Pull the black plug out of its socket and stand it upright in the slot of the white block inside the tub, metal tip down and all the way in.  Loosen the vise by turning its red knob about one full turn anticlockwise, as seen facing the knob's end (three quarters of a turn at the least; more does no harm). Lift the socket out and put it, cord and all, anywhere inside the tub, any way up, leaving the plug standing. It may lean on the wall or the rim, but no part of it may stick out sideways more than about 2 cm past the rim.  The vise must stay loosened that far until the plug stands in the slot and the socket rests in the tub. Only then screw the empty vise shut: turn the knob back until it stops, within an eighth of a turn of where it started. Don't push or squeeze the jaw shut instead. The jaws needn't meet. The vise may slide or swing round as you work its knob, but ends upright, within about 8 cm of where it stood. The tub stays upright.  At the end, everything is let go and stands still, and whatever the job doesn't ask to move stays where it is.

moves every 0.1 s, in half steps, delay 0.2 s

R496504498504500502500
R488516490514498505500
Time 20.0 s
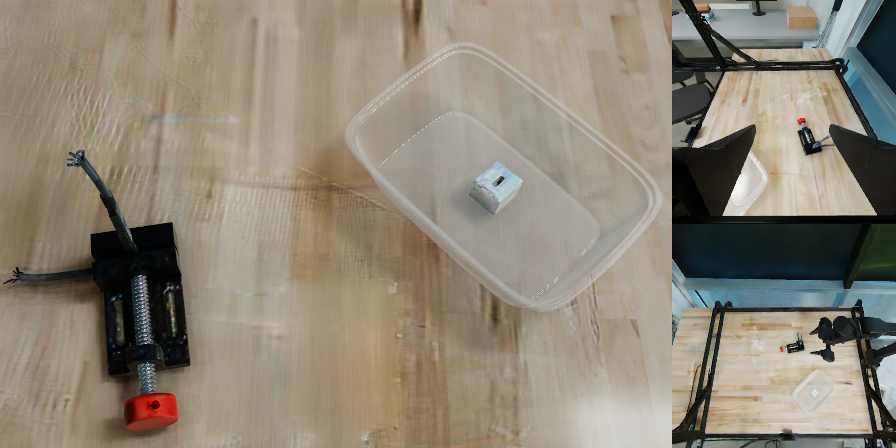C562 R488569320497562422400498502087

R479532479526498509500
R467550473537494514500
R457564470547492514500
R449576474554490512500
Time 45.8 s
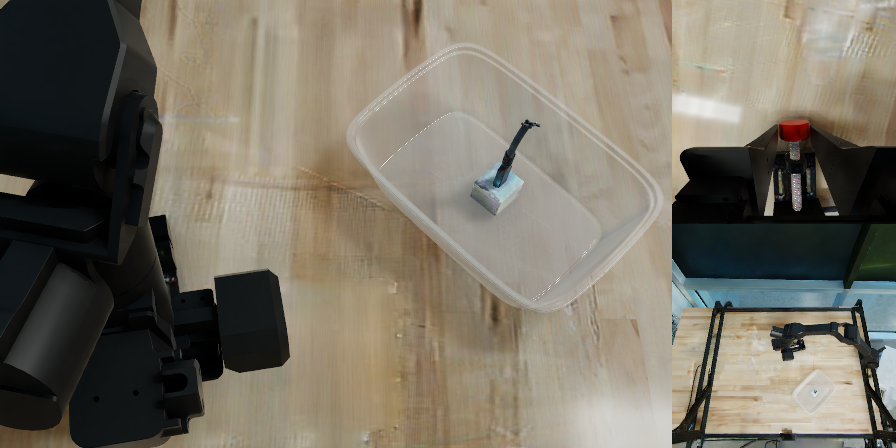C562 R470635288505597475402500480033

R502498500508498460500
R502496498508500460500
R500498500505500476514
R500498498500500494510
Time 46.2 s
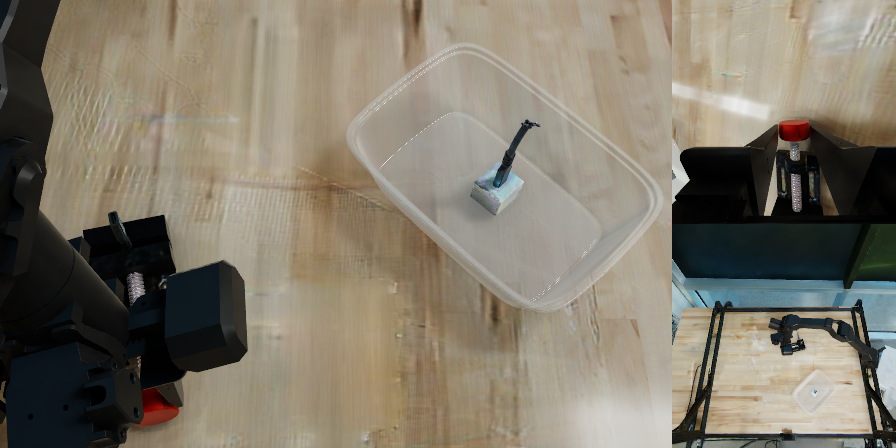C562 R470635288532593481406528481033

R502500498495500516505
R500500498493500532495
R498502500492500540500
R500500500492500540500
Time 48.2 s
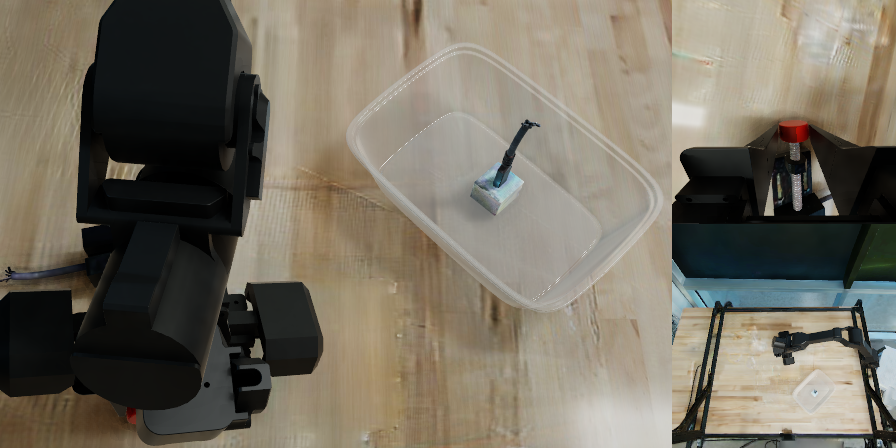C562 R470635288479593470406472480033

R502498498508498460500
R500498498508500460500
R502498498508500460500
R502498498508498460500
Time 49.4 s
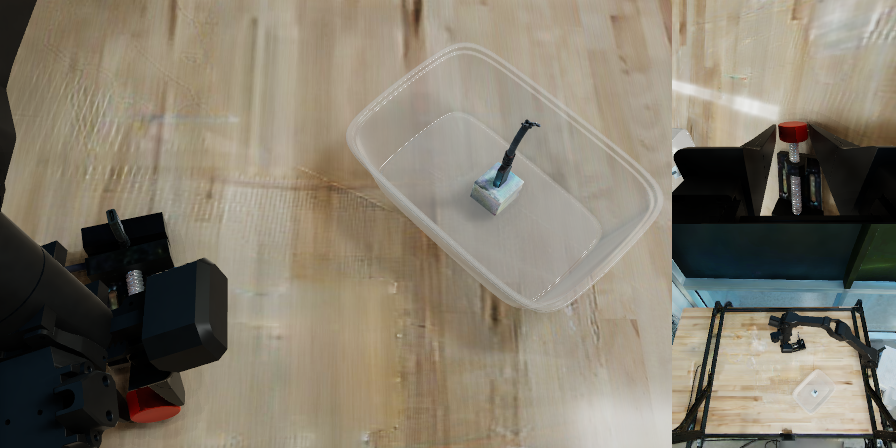C562 R470635287538591482408535481041

hold
hold
R500502500497500516500
R500502502493500532500
R500502502492500542500
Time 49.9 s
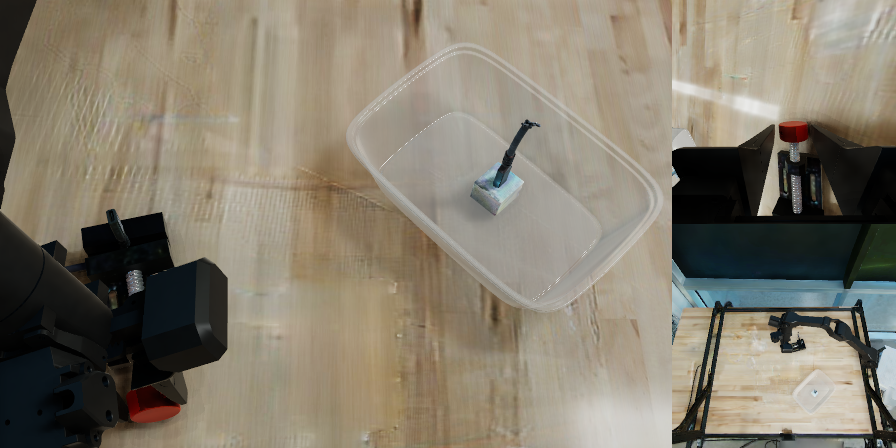C562 R470635288537591482408534481042

R498500500492502542500
R496500500492502540500
R496500500490502540500
R498500502490500540500
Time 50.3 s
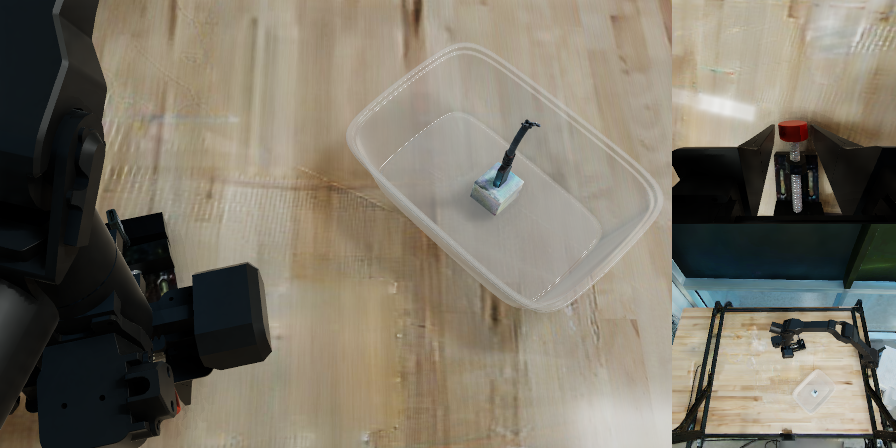C562 R470635288511597477402507480042

R498500502492500540500
R496500502492502540500
R498498500492502540500
R498500500492502540500
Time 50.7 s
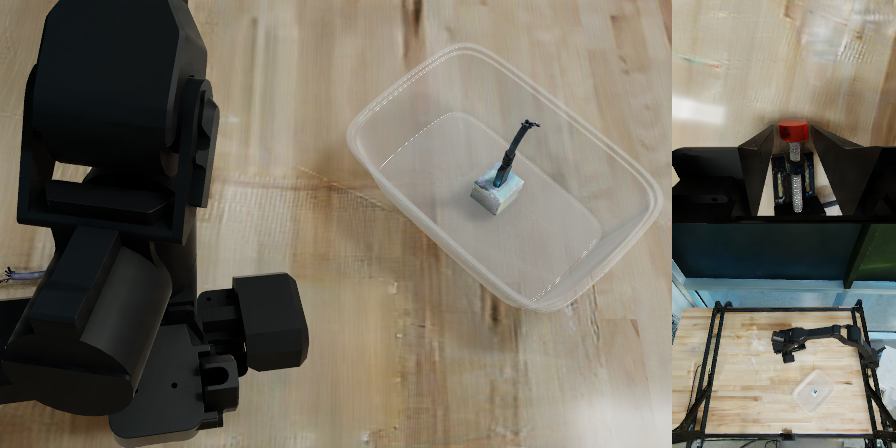C562 R470636288485595471404479480042

R498498500492500540500
R498500502495500524486
R500498500498500508486
R500498502503500482494
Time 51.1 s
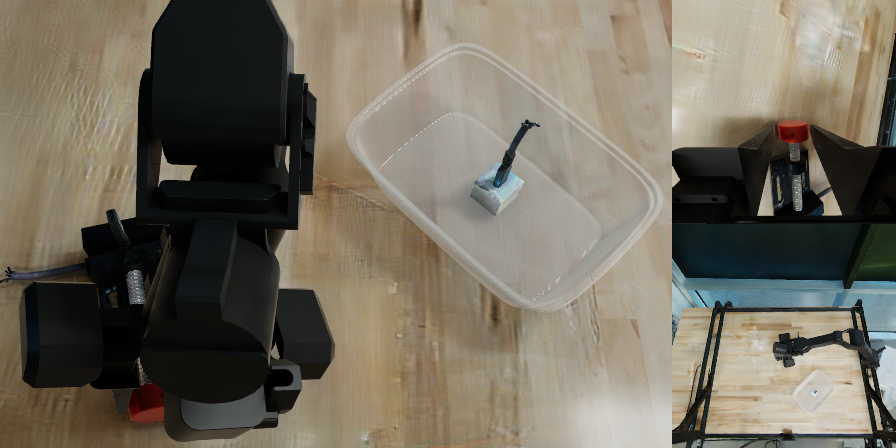C562 R470636288461586466413454481038

R502500502507500468495
R500498500508500460495
R500498500508500460505
R502498500508500458500
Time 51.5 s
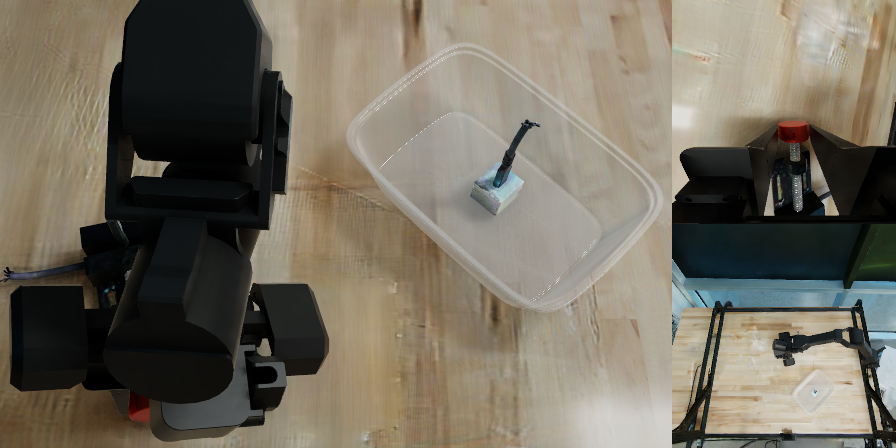C562 R470635288475592469407468480033

R504498500508498460500
R502498500508498460500
R502498500508498460500
R502496500508500460500
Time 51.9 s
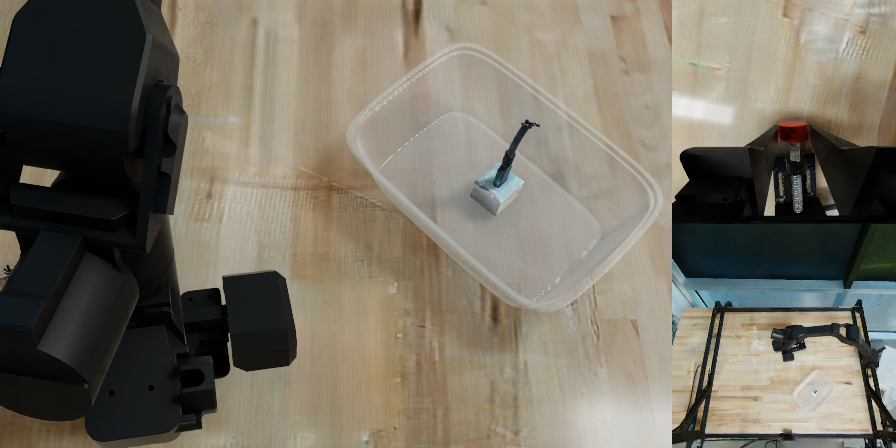C562 R470635288499596474402493480033

R502496498508500460500
R502496498508498460500
R502498500508498460500
R500498500505500478514
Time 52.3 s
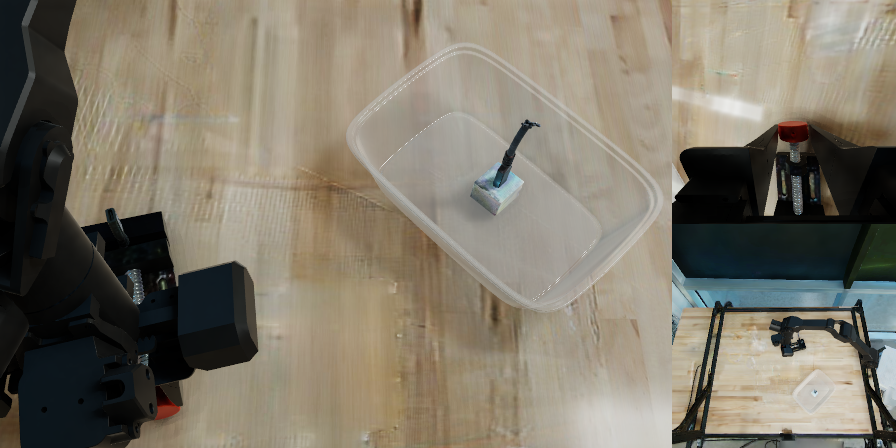C562 R470635288525595479404522481033

R500498500500500494509
R500494500500500502505
R496488504
R492466502
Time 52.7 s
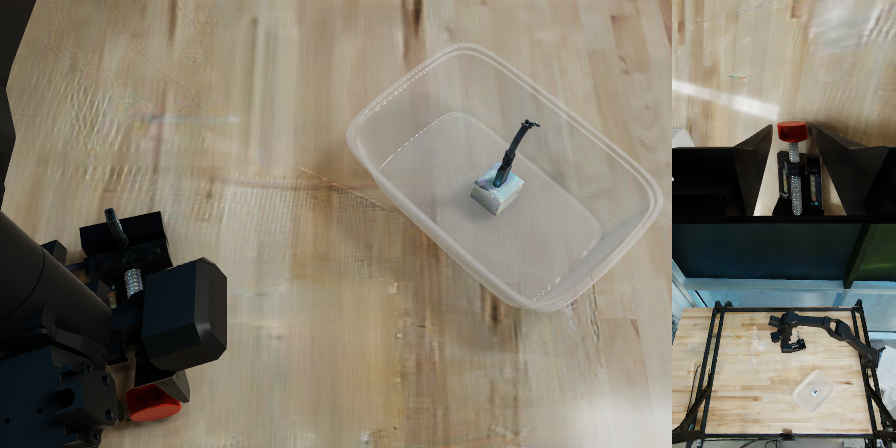C562 R470635288538591482408535481042

R490450500
R492462498
R496488500
hold
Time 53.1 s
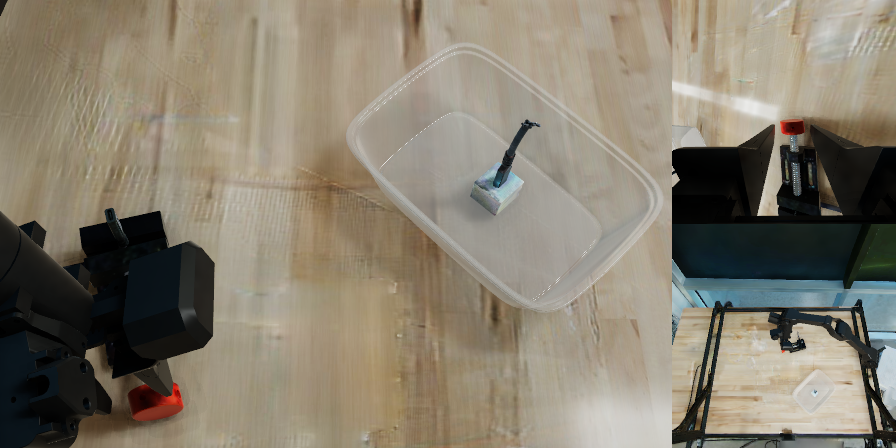C562 R469628287538591482408534482042

hold
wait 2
R501496512504498504500
R496484540509496516500
R491470576515494533500
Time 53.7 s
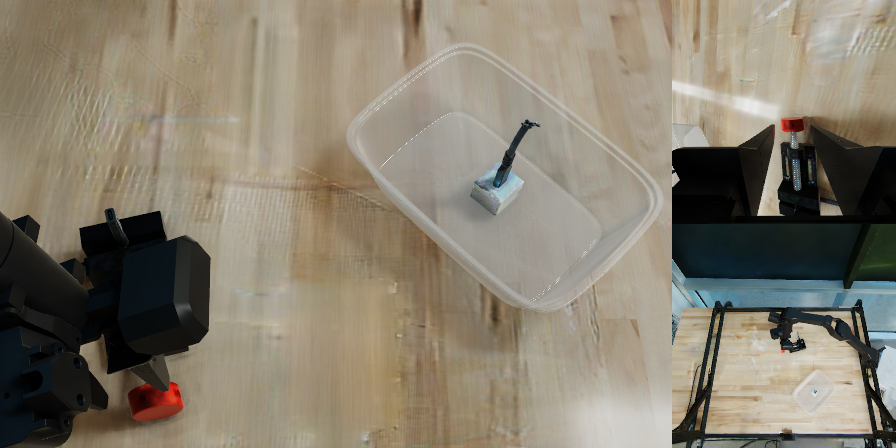C562 R468628288537591482408534482042

R484460603518492545500
R481460615520492549500
R482466605516494543500
R487478572511496528500
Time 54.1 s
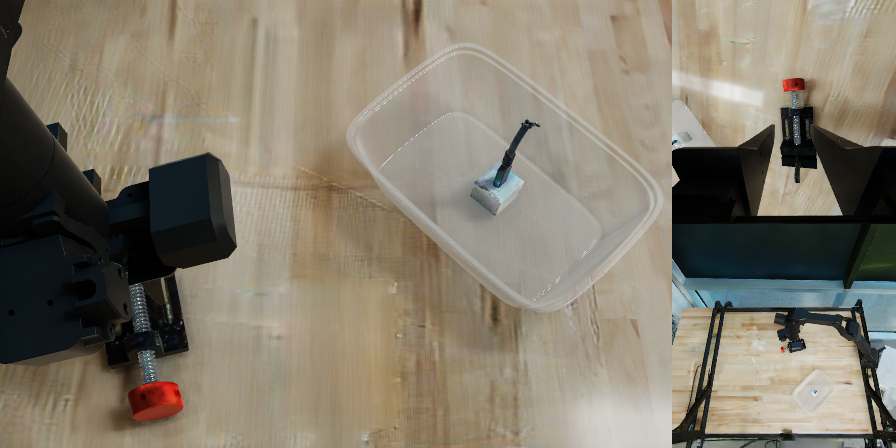C562 R466622304516599493403514480042

R495490530505498512500
R498498508
hold
hold
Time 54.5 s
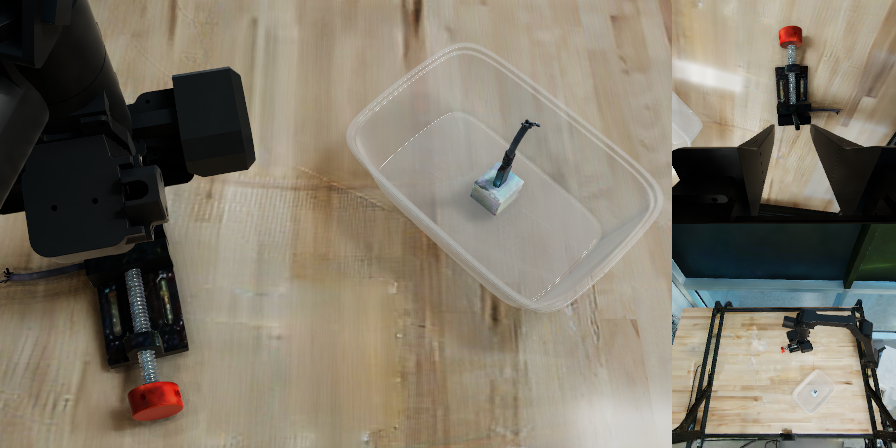C562 R464617315499600500403499477042

hold
R498506502500496500476
R496514502500494500476
R492520502498490500489
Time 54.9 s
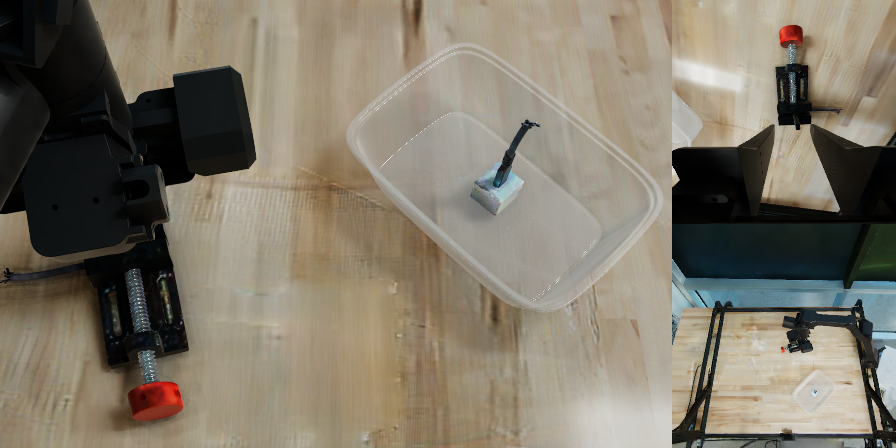C562 R464617315499600500403499476035

R492524504498488500510
R492522504500490500500
R496520502
R496520502500498500500
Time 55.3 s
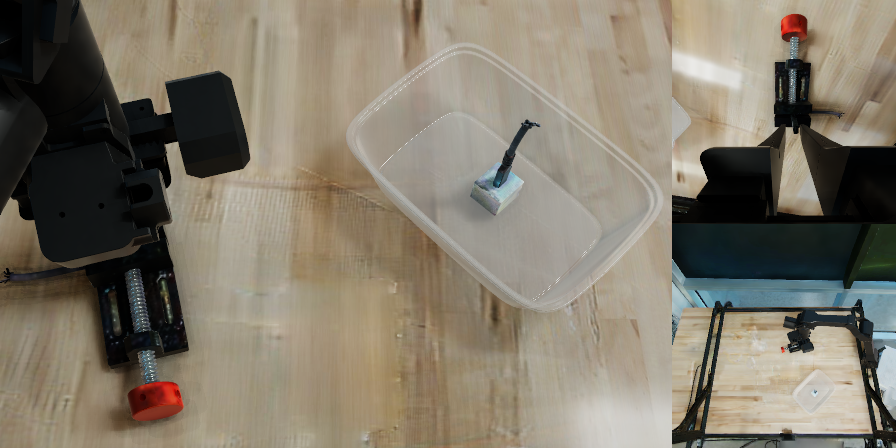C562 R463621316499600500405499470017

R498514502
R498508500
R500502498500498500483
R502500500500500500483
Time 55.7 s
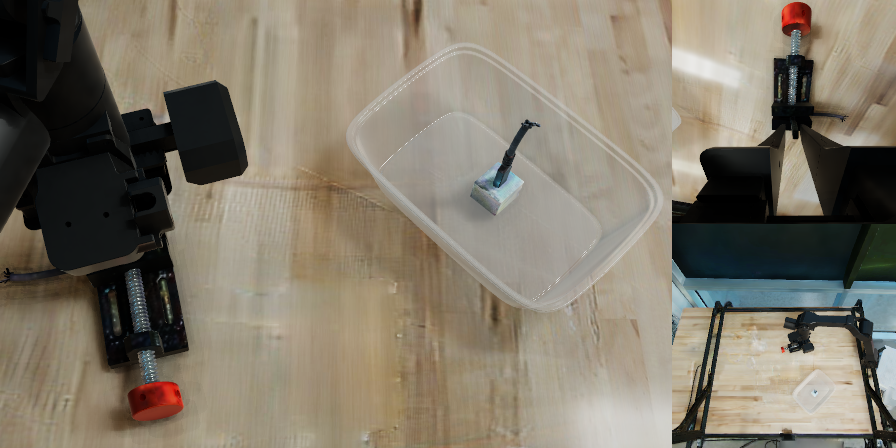C562 R462624316499600500405499468017

R502500500500500500495
R500500500500500500495
hold
hold
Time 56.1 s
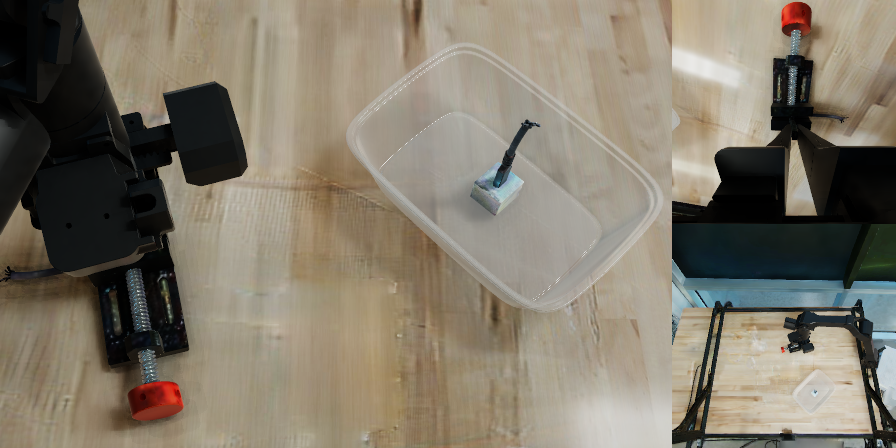C562 R462625316499600500405499468005

R500494500
R500486500
R500466500
R500448500
R500448502
R500456500
R500478500
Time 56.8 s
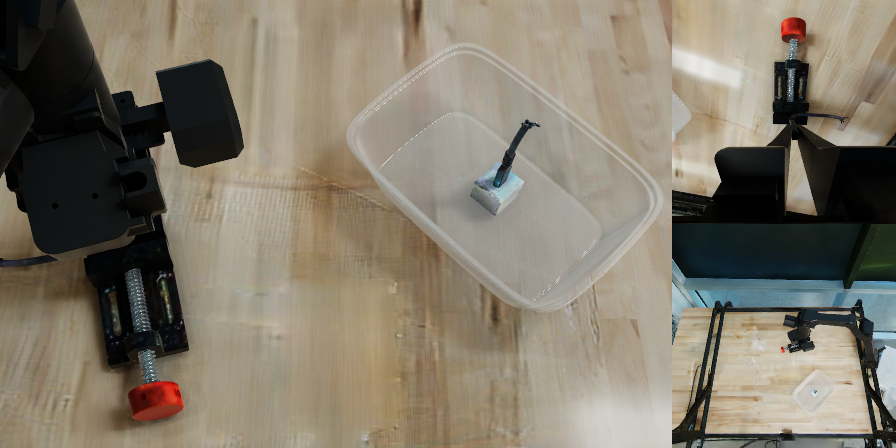C562 R462618316499600500405499468005

R500492500
hold
hold
R502500498
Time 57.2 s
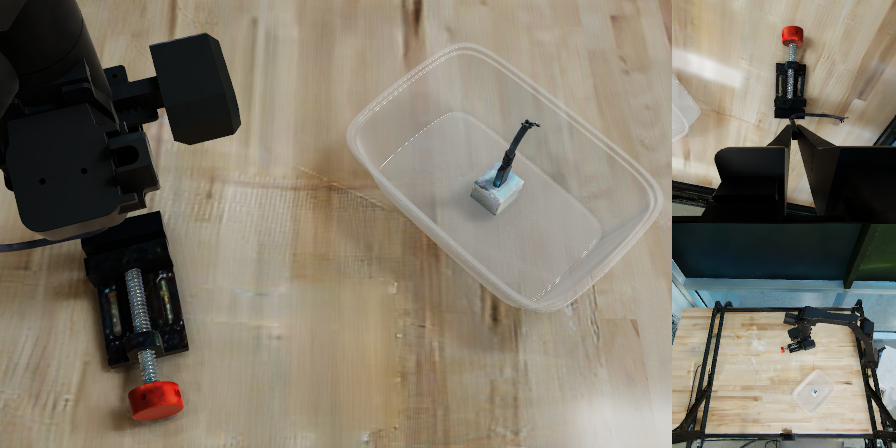C562 R462613316499600500405499468005

R510498494500504498496
R520496491500510498496
R532496489500514498496
R541494486498516498496
R549492482498520496496
R557490480498524494496
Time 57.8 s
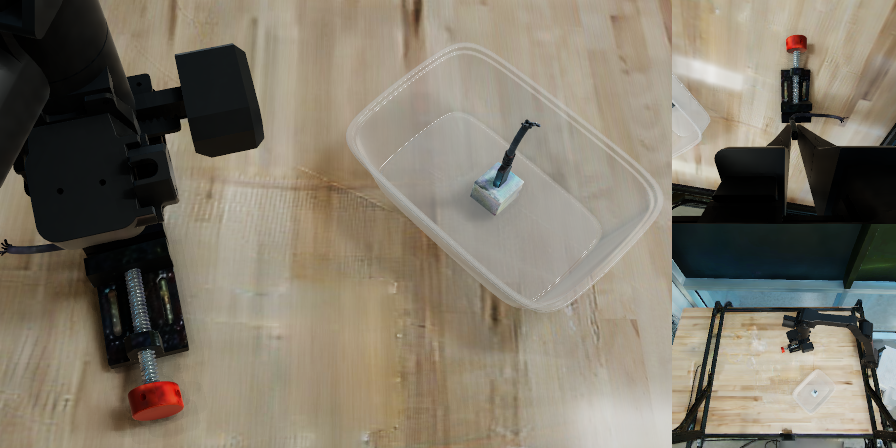C562 R467613315500600499403500474005

R567490481498526492496
R573490483500530492496
R577490485500532492496
R581488487502532492496
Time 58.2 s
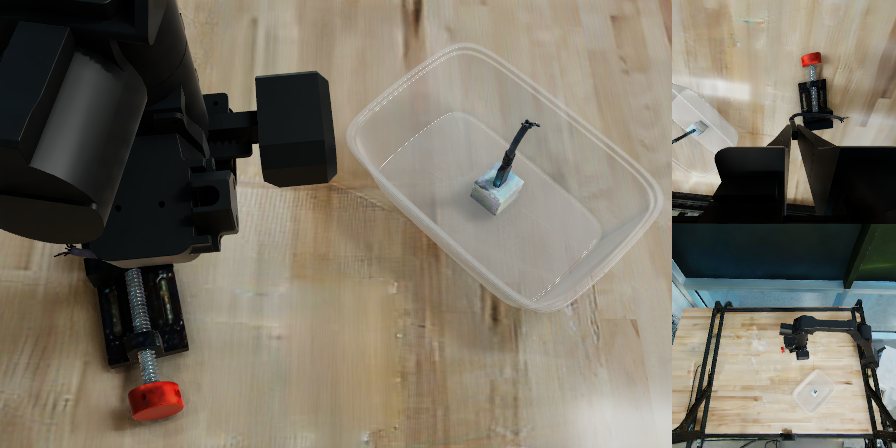C562 R479611311503600498400503491005

R583488489502532492496
R584488494502532492496
R586488498504532492496
R584488502504530492496
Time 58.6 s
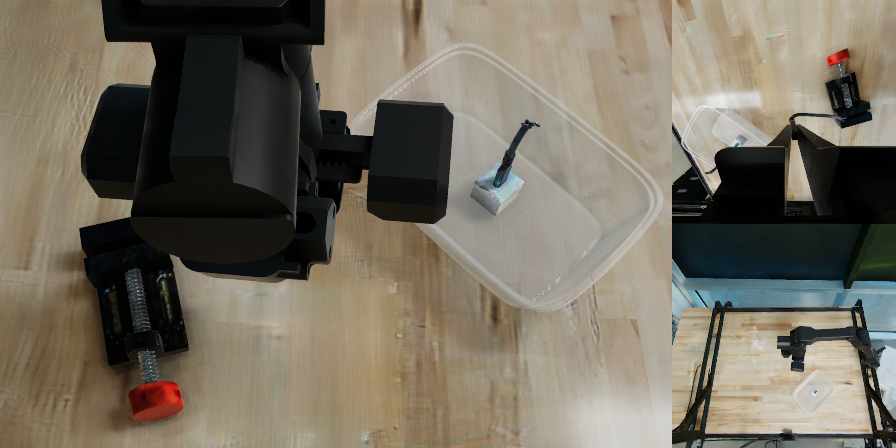C562 R495609309507600498401508513005

R582488505504530492495
R578490507506530492496
R574490509506528494496
R566490513506524494496
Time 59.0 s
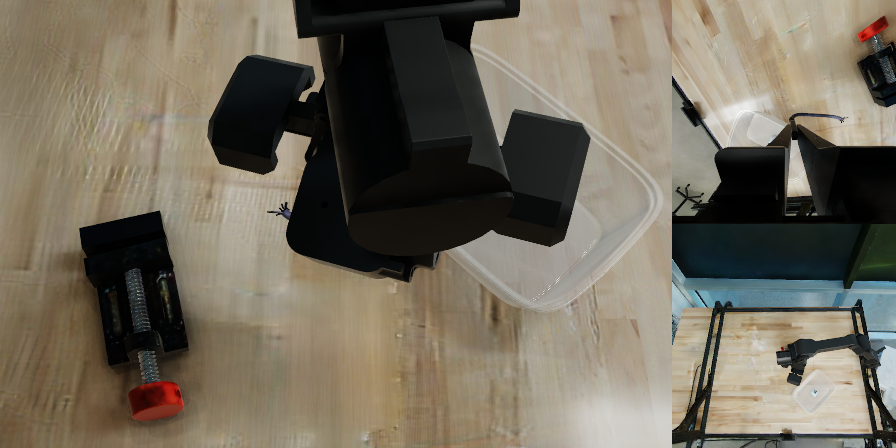C562 R512607309512599499407511534005

R558492512506522494496
R550494512506518494496
R542494510504514496496
R530496507504510498496
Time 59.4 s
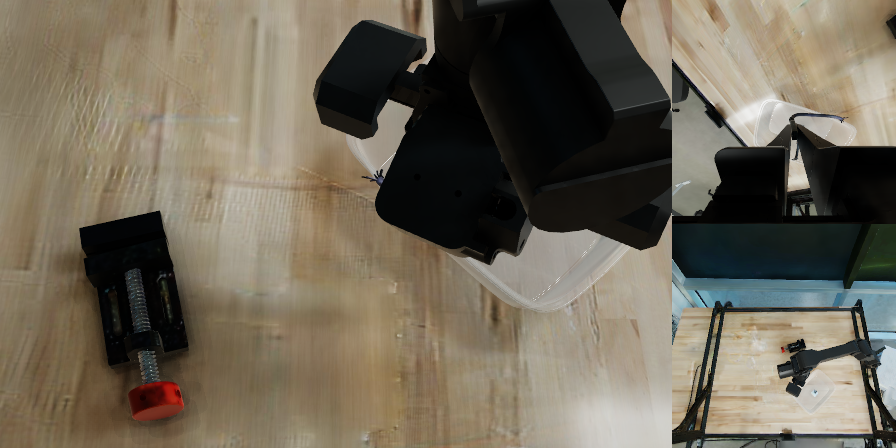C562 R525605311515599501414513549005

R516496505502508500496
R506498502
hold
hold
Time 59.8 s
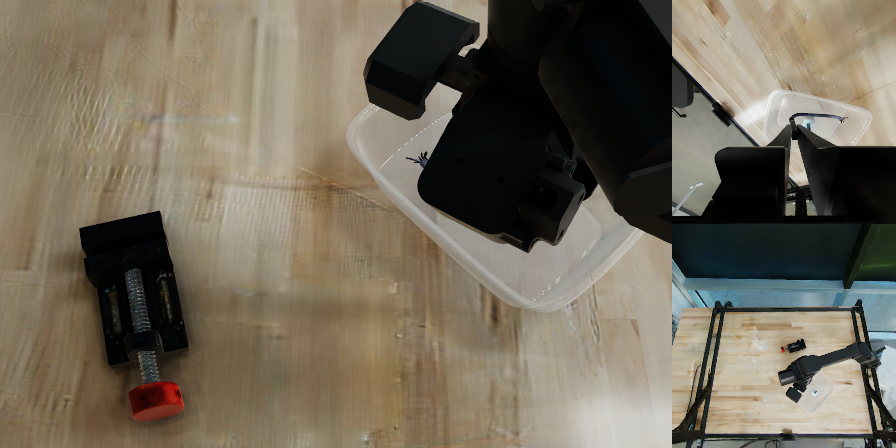C562 R530604313516599502418512555005

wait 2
R500512500
R500524500504500500496
R502526500
R502526502506500502496
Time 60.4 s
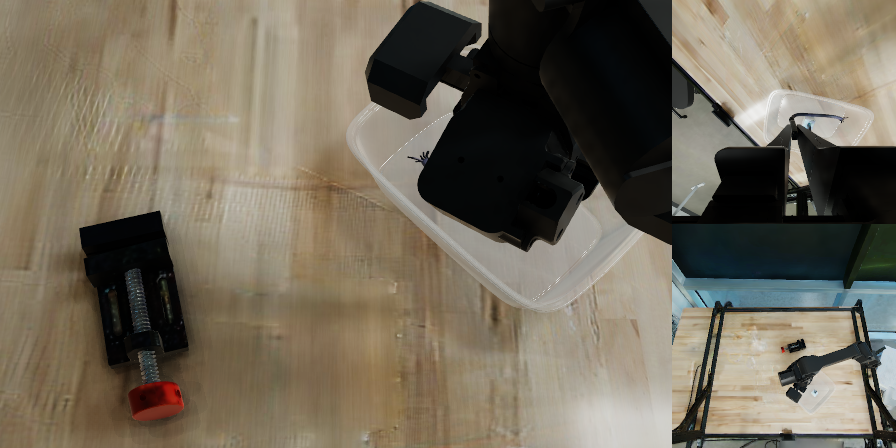C562 R530605313516599502418512556005

R502528502506500502496
R502530500506500502496
R502532500506500502496
R500532502506500502496
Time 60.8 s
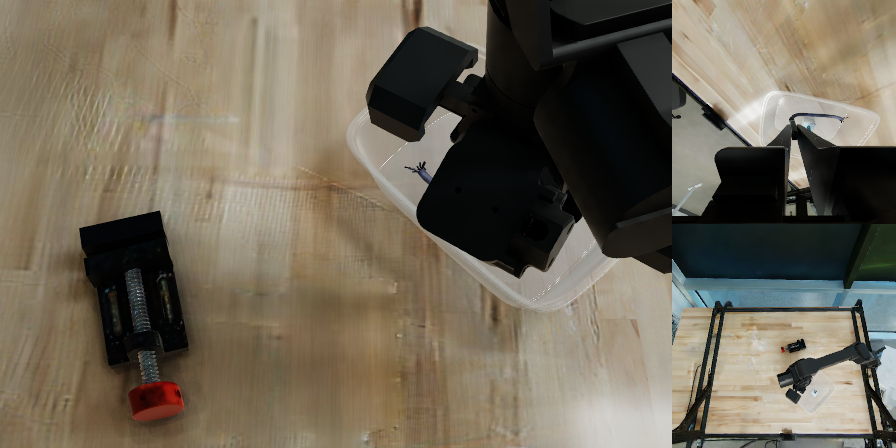C562 R530611313514599506418508556005

R500520502
R500520500504500500496
R500524500504500500496
R502532502506500502496
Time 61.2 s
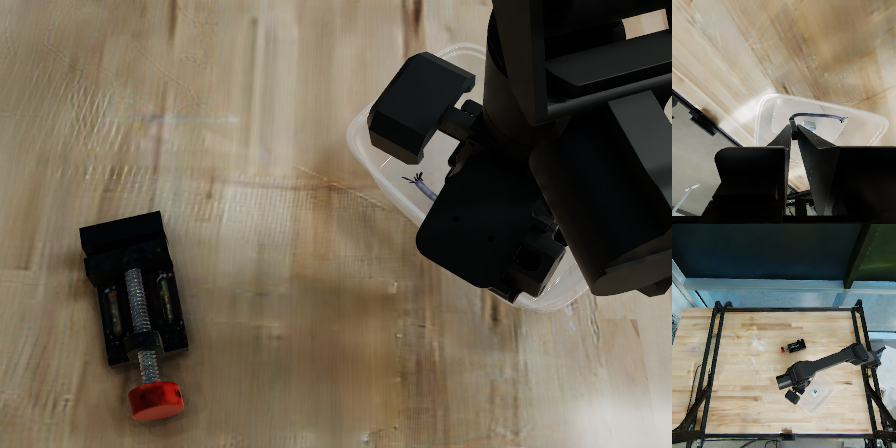C562 R530616313513599509417506556005

R502532500506500502496
R502530502506500502496
R500530500
R500530500504500500496
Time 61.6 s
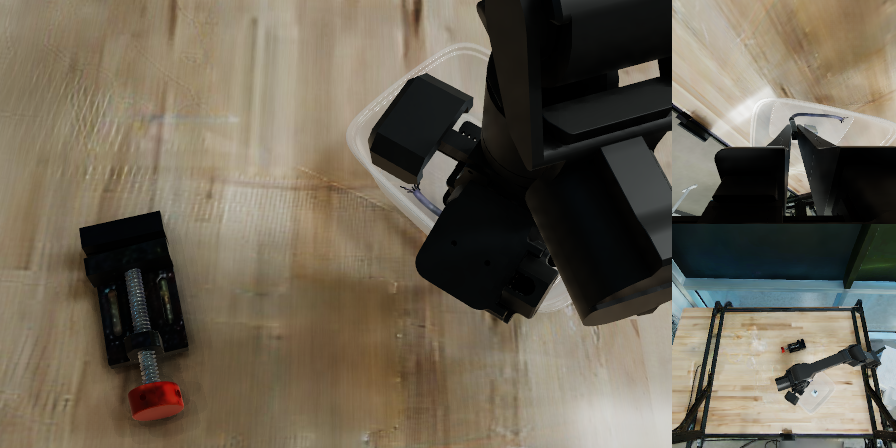C562 R531621314512598512417503556005

R502526500
R500516500
R500506500
R502502502502500500516
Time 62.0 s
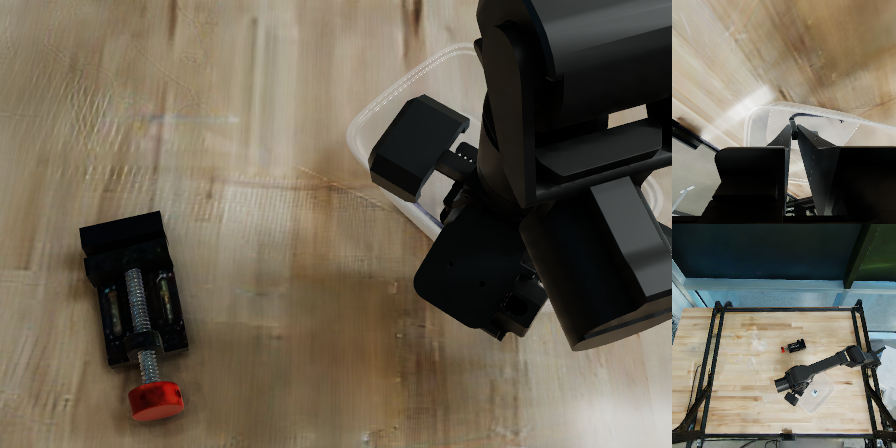C562 R531626314512598514417502556005

R502502502502500500516
R500500500500502500514
hold
hold
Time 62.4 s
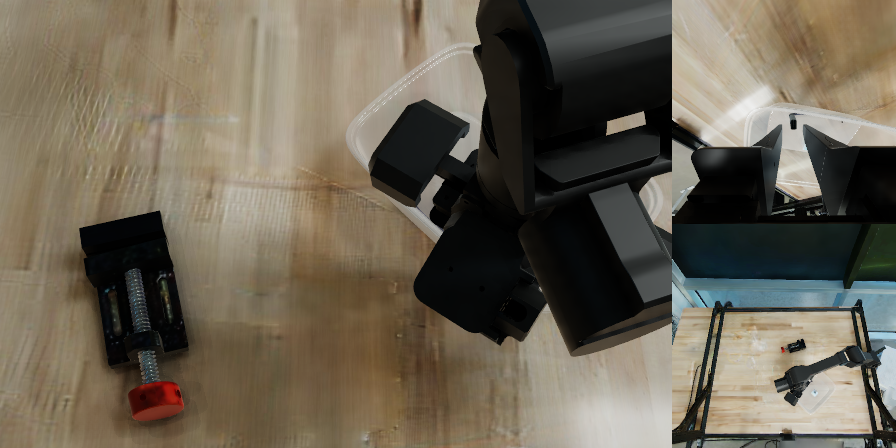C562 R531627314512598514417502556022

hold
hold
R498490498
R496478498
R496450496498498500523
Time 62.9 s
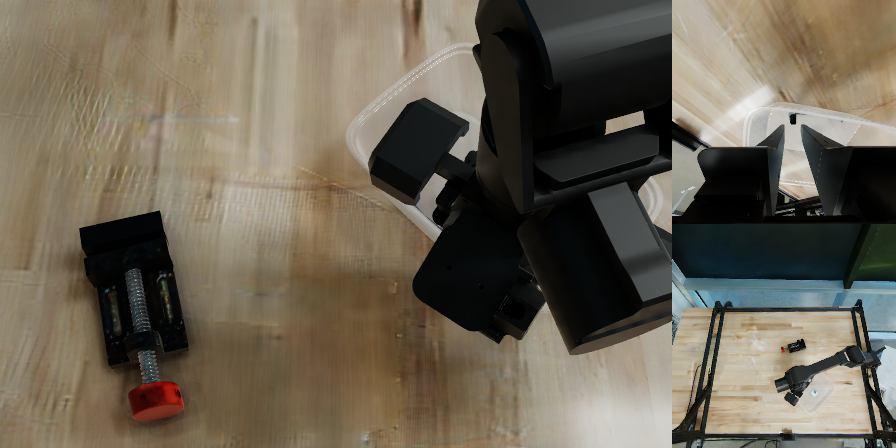C562 R531626313512598514418502557019

R496426498496498500523
R498450500496498500511
R500484500
R500504500
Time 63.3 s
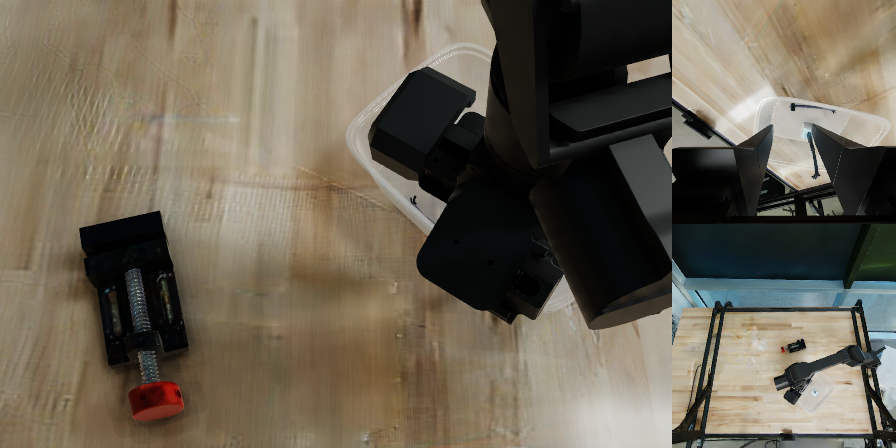C562 R530616313512598513417503556044

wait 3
R498500498
R490502492500496498500
R483506483498492496500
R471510477496486492500
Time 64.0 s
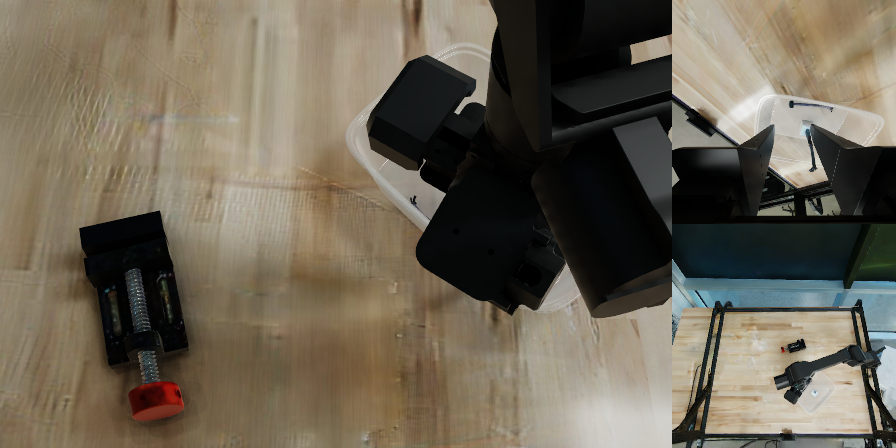C562 R530615313512598513417503556042

R463512472494482490500
R455514466492480490500
R448516462490478490500
R442516462487474487500
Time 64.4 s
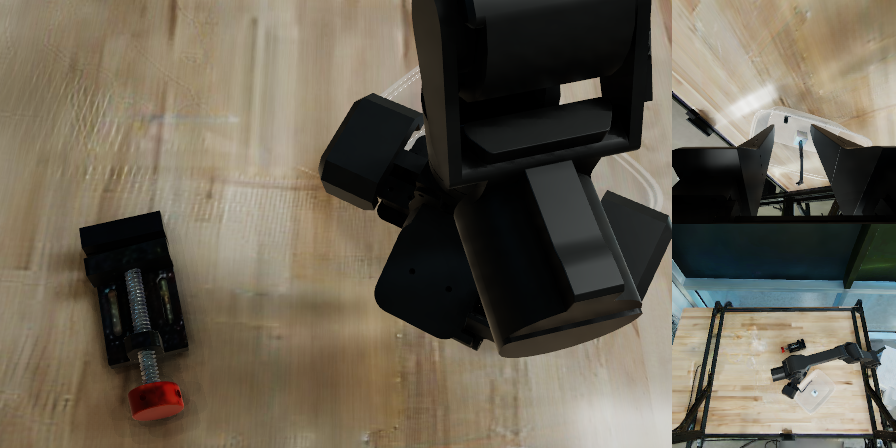C562 R523617308517598511412509547042

R434516459485472485500
R428518461483470487500
R422518461481470487500
R419518465480470489500
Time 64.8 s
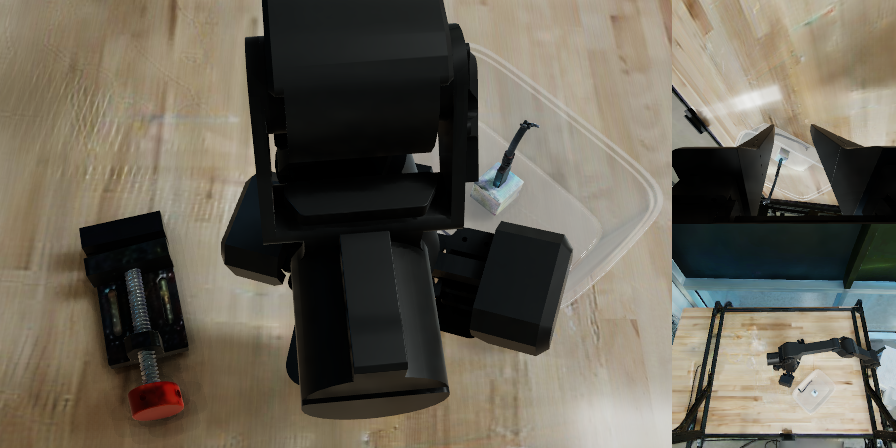C562 R511620300524597506407521530042

R417518469478470491500
R415518472478470493500
R417518475476472493500
R419516479478474495500
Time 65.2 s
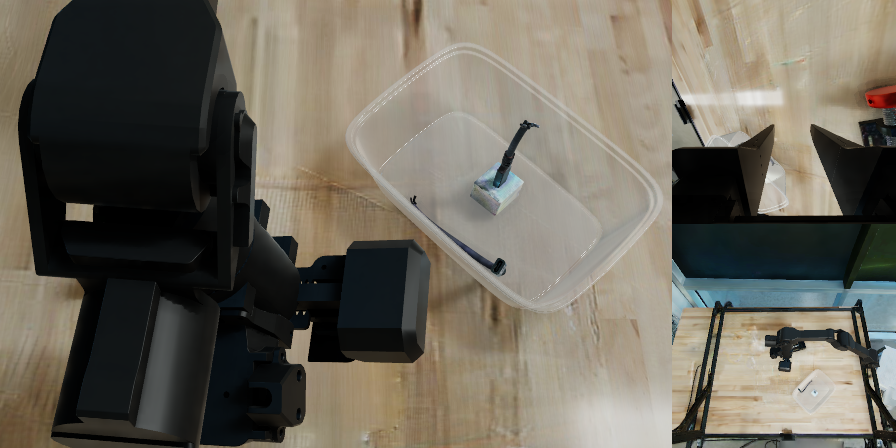C562 R494624293531595498405531507042

R425516483478478497500
R430514489480480497500
R442512494482482497500
R452508494486486499500
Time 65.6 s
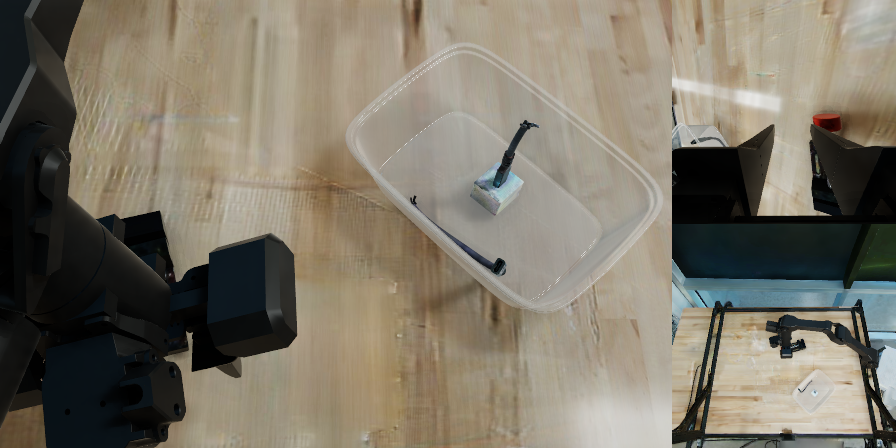C562 R478627290536593490407535485042

R464508495490490502500
R480506497494494500500
R492504500
R500500500
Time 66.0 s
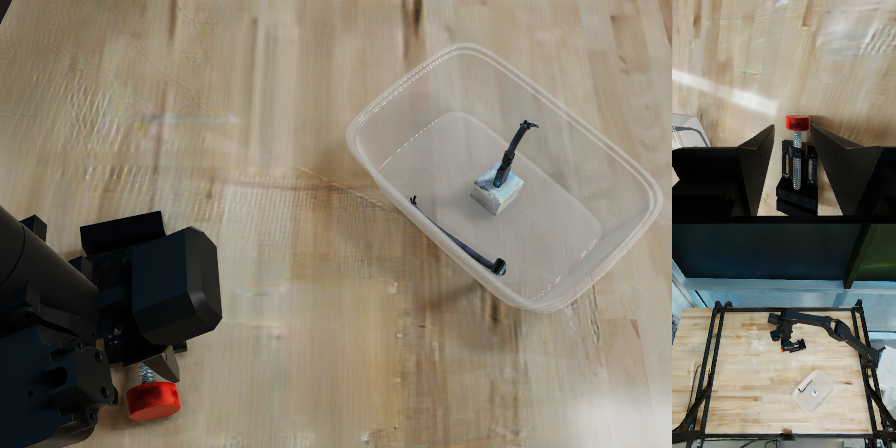C562 R469629289538591485409533475042

hold
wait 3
R500508500
R502512500
R502520498
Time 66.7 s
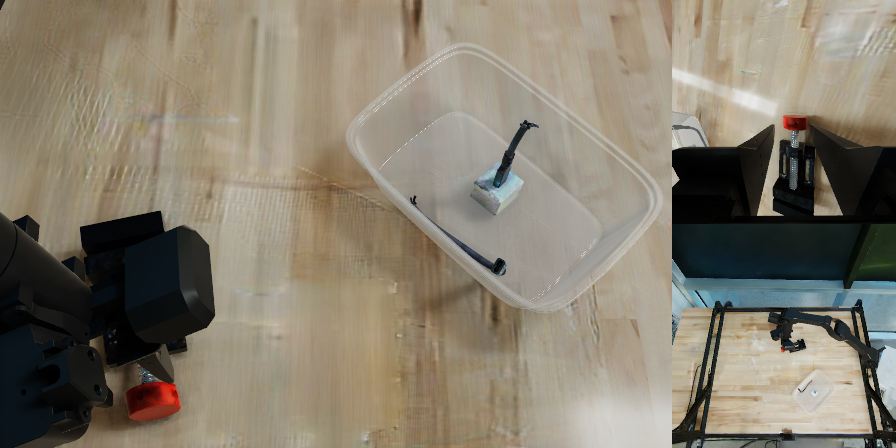C562 R469629289538591485410534474042

R504520498
R504516498498500500500
R506512498
R506512496
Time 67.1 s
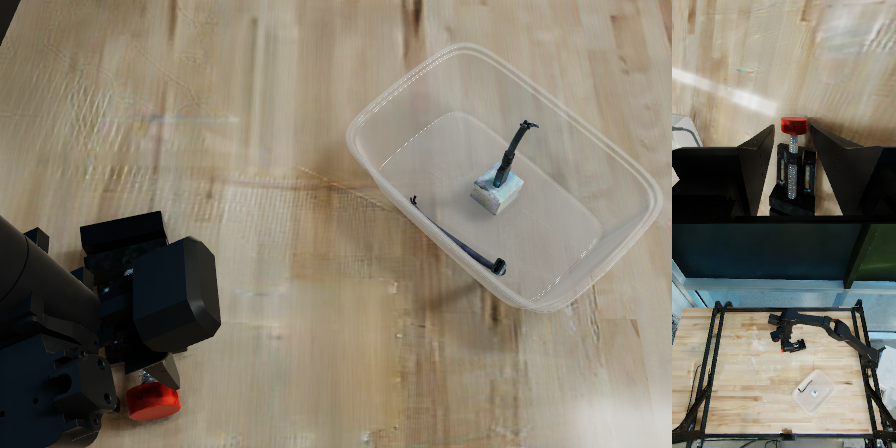C562 R469633289538591485410534473042

R506510498
R502506498
R502504498
R500500498500502500486
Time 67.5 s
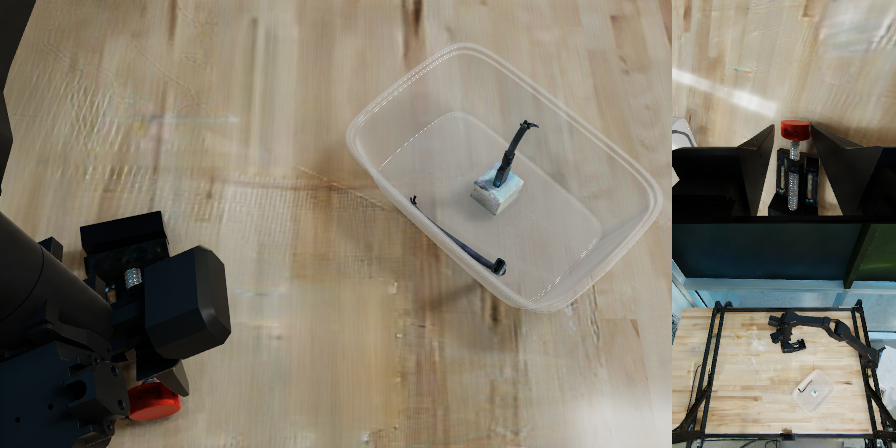C562 R471635288538591484410533473042

R500502500500500502486
R500500500495500514495
R500502500493500528495
R500504500491500536495
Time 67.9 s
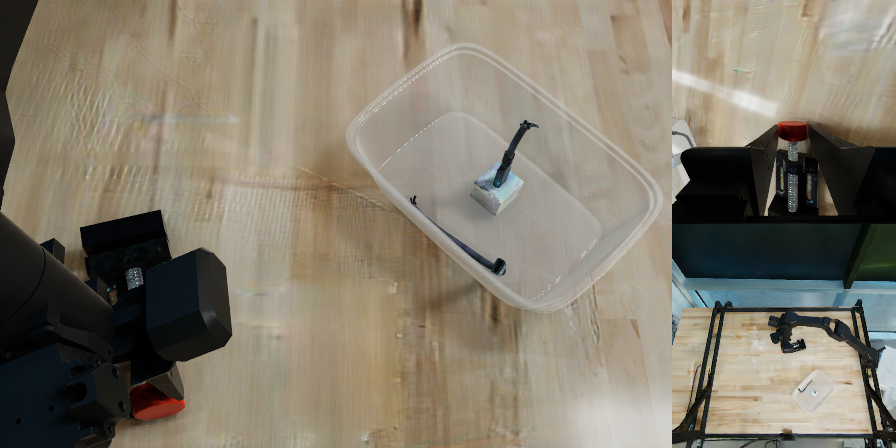C562 R471635288537591484409532473033

R498502500491502536506
R498502502491502536500
R498500500489502536500
R498502500489502534500
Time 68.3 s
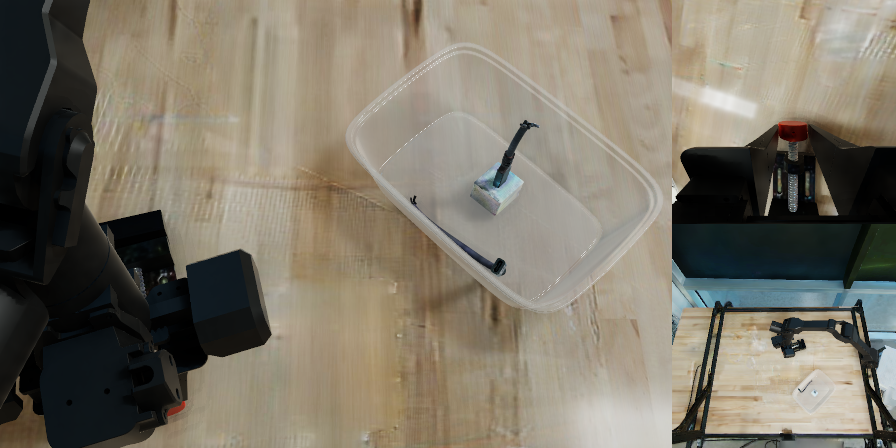C562 R471635288515596477404509472033

R498502500491502534500
R498502502491502536500
R498502502491500536500
R498502500491500536500
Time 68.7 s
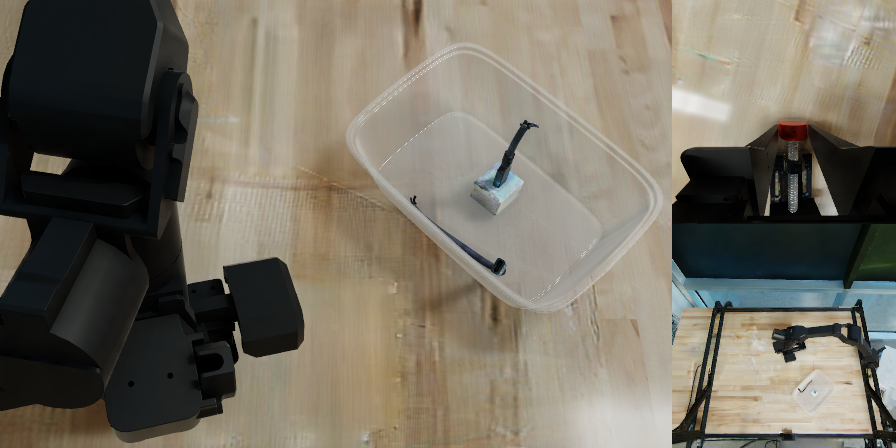C562 R471635288492595470405483472033

R498502500491502536500
R498502502495502520514
R498502502498500506510
R500500500505500484505
